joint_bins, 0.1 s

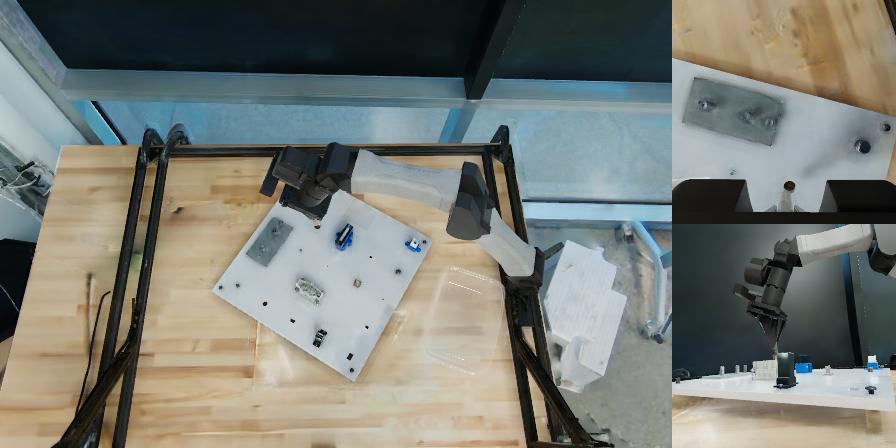R joints -16 135 131 -64 0 1, 485 -141 109, 36 -11 -93, -29 -96 0, 13. Camera 453 292 1071, -2 -39 -92, -100 1 1

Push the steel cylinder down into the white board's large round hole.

128 128 128 128 128 128 0
